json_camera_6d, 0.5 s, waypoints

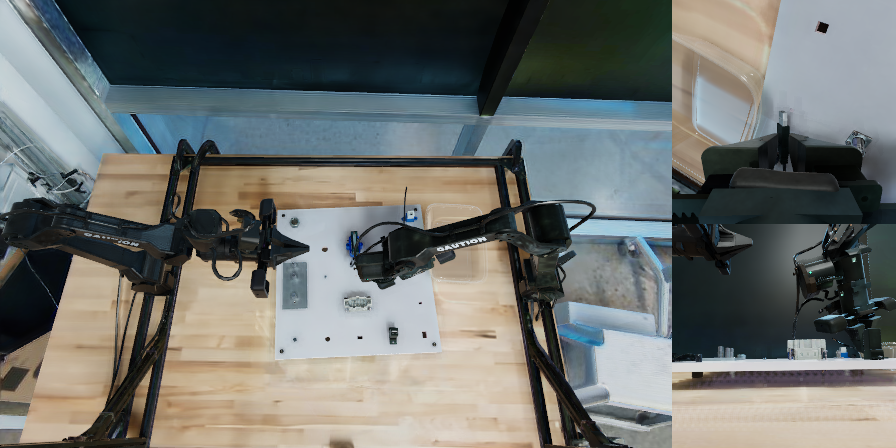R 191 95 1034, 25 9 96, -89 42 19, 10. Camera 1033, -1 -43 -90
{"arm": {"position": [0.191, 0.095, 1.034], "rotation": [0.384, 0.904, -0.189, -0.888, 0.417, 0.193], "gripper": 0.010}}

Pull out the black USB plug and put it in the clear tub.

{"arm": {"position": [0.196, 0.091, 1.026], "rotation": [0.147, 0.989, 0.032, -0.985, 0.143, 0.095], "gripper": 0.000}}
